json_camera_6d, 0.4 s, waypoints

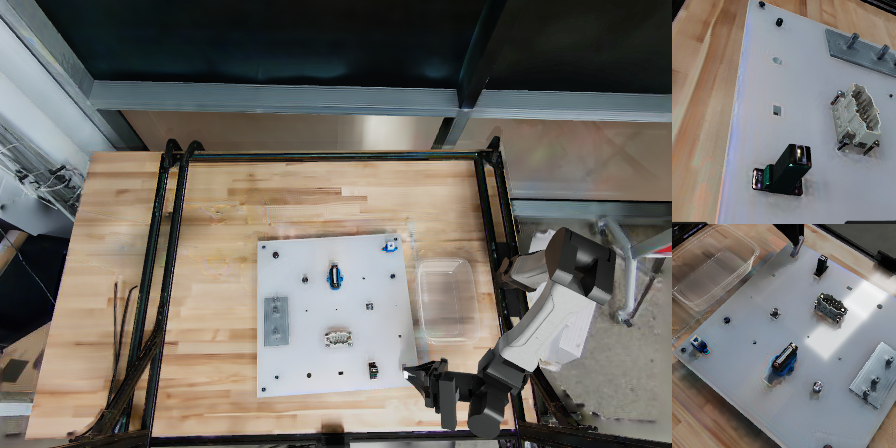R 167 341 941, -91 5 42, -5 -100 1, 13. Camera 1065, 2 -37 -93
{"arm": {"position": [0.167, 0.341, 0.941], "rotation": [-0.419, 0.013, -0.908, -0.049, -0.999, 0.008], "gripper": 0.013}}

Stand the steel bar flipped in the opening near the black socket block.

{"arm": {"position": [0.168, 0.350, 0.948], "rotation": [-0.413, 0.006, -0.911, -0.057, -0.998, 0.019], "gripper": 0.000}}
